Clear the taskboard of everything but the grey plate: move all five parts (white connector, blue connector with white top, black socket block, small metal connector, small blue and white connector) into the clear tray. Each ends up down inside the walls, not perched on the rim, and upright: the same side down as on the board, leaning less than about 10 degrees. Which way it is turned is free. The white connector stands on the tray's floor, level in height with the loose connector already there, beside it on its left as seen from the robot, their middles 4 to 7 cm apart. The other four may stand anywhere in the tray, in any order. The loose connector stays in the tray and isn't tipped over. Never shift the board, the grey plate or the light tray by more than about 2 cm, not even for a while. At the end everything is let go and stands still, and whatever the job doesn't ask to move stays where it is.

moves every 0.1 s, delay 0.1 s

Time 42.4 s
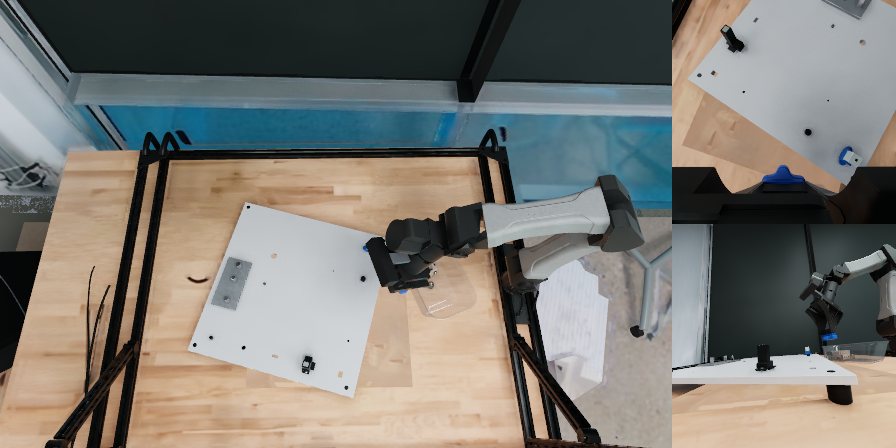C568 R544741316455587481464501593045

R540498485499486502490
R545501485499487501493
R544507486499489501493
R539512487499492501493
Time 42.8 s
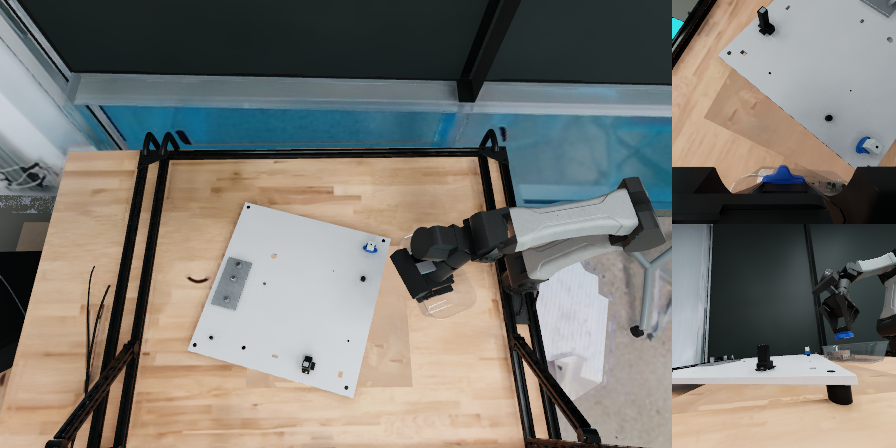C568 R554741313456587477455501589045

R528522490499495500490
R517528494499497500490
R505518496
R495514496498500506504
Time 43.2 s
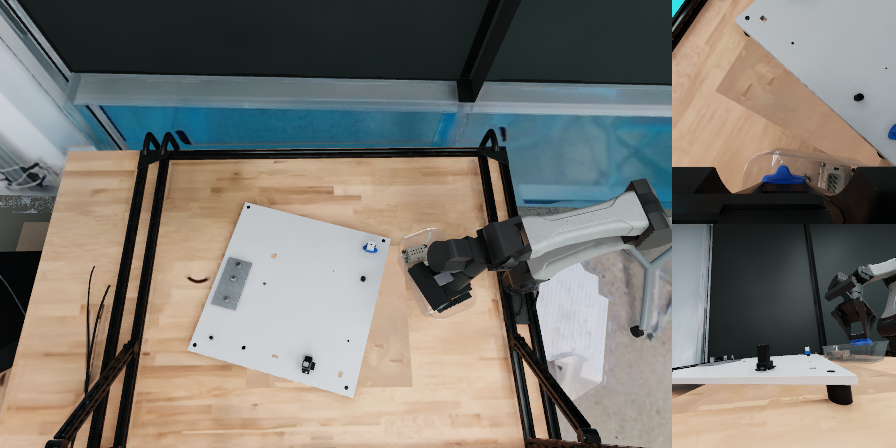C568 R565750311463589475450503586045

R488511495498500508500
R489512495498500508490
R490511495498500507490
R489509495498500507490
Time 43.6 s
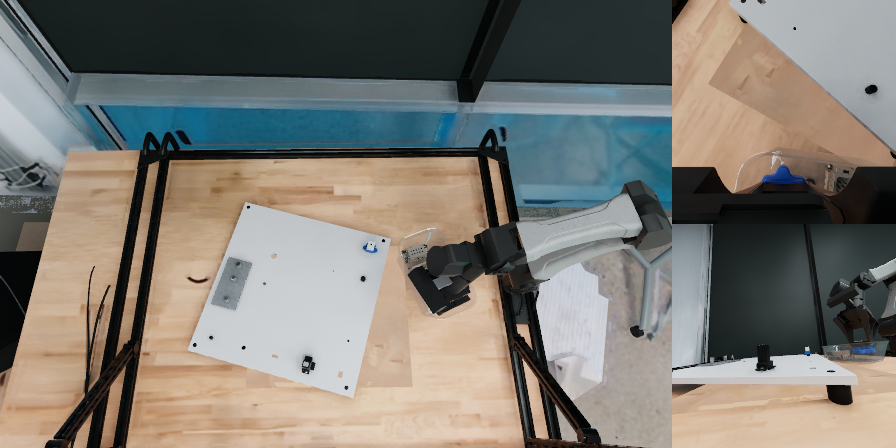C568 R565756311462589475450503586045

R489508495498500506490
R491507495498500506504
R491505497499500506500
R491504499500500506490
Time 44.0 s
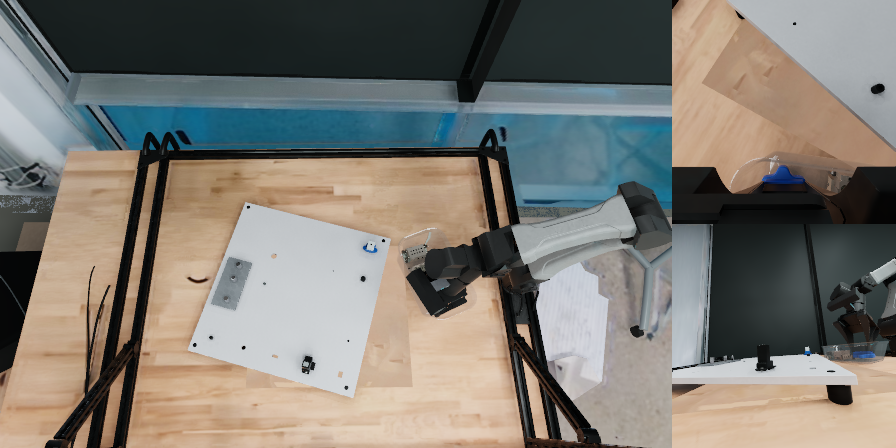C568 R564759311461589475450502586045

R490504501500501505490
R491503502501501505490
R493502501501501505490
R493500501501501505504
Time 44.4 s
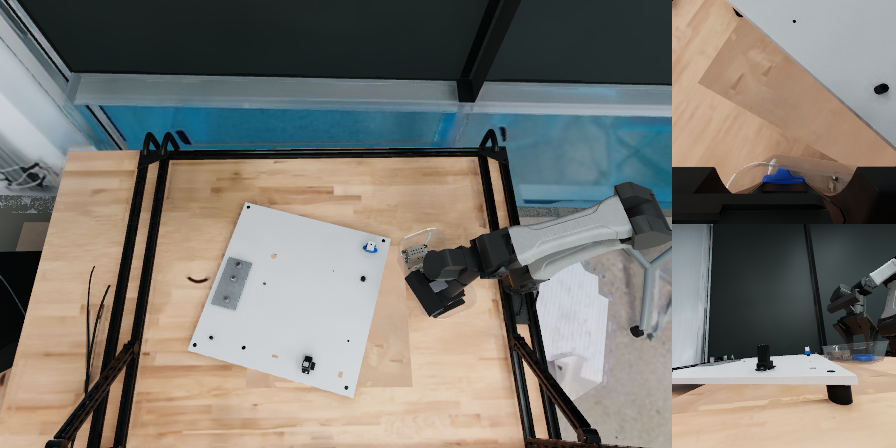C568 R563761311460588475450502586045

R493499501500501505490
R494498501500501505493
R494498501501500504493
R495498501501501504493
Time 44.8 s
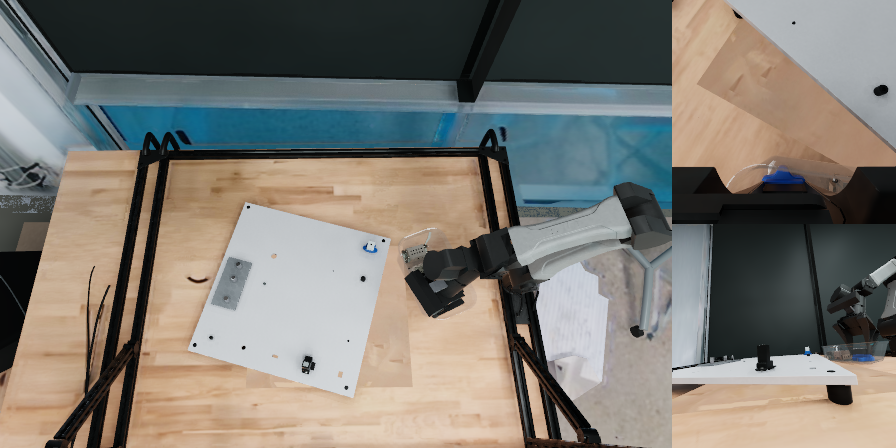C568 R563761311459588474449502586045

R496498501500500503490
R498498501
R499498501
R499498500500500501504
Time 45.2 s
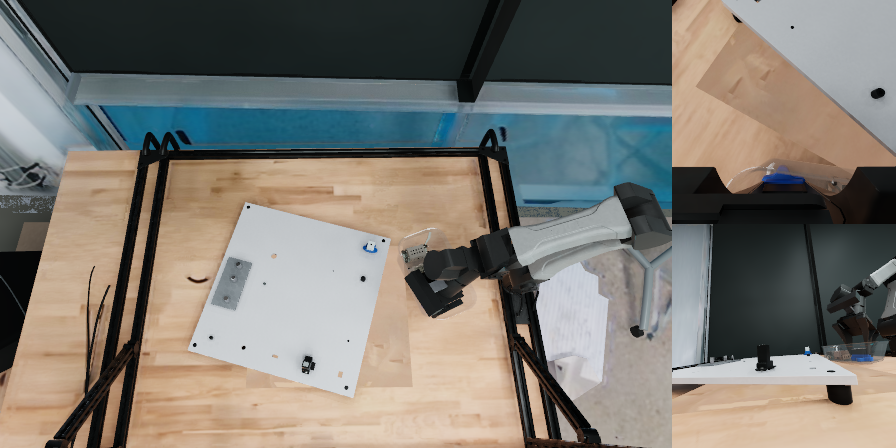C568 R562761310457587474450501586045

hold
R500499500500500500490
hold
R500499500500500500514
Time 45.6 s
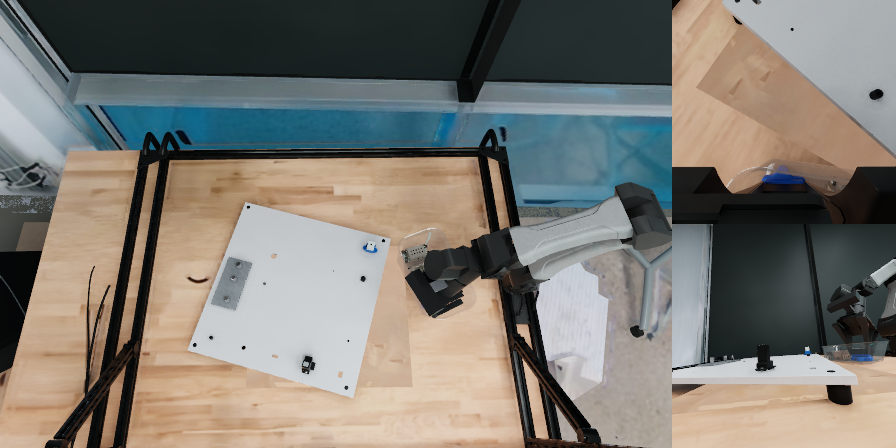C568 R562761310457587474450501586045

R500500500500500500511
R500500500500500500509
R500500500500500500495
hold
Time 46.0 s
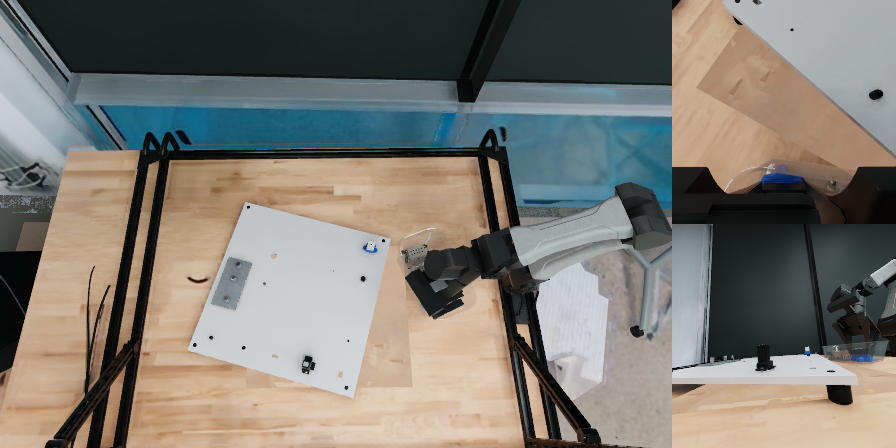C568 R562761310457587474450501586056

hold
hold
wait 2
R502494501
R503488502
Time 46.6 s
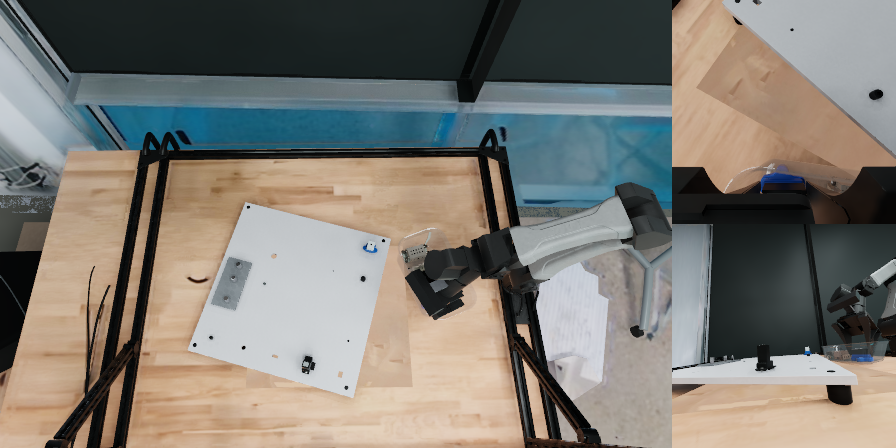C568 R562761310457586474450500586054

R503473501
R503460501
R487455492501503498480
R475458483501506497480
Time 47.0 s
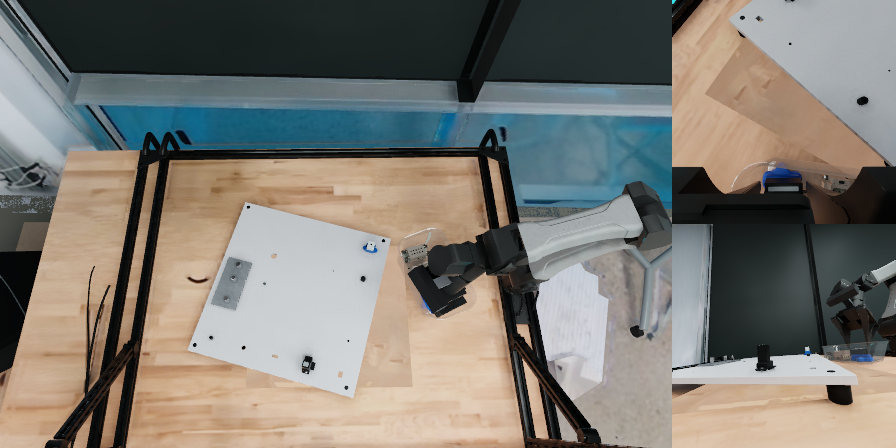C568 R559750310453584474450498587043

R471476478501510494491
R471491478500514492510
R471499480500518492500
R477498486500515495500
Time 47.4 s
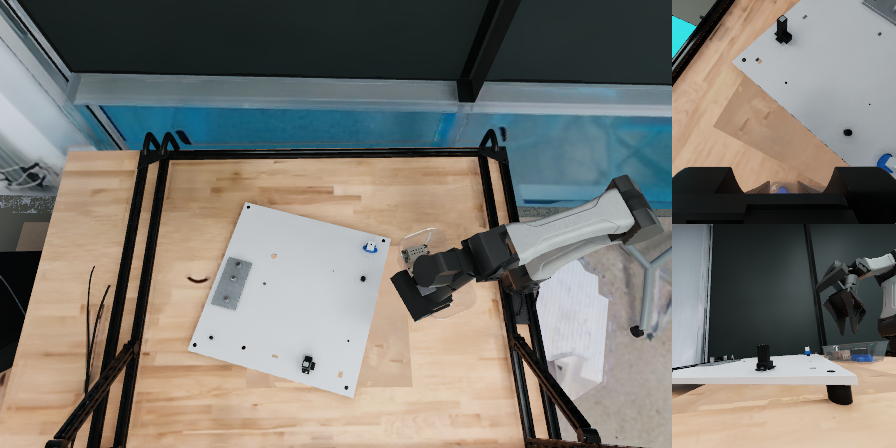C568 R549745303455587479456499590034

R471496483500516497500
R466495481499517499500
R459495476499518499500
R467497480499515499500
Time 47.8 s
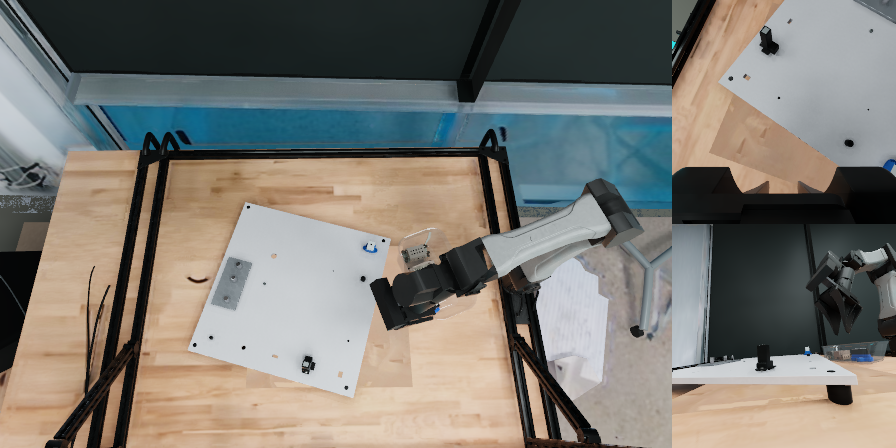C568 R540744297455588486468499595034

R466496480499515499500
R463496479499516499500
R459497475499517498500
R471501480500515497500
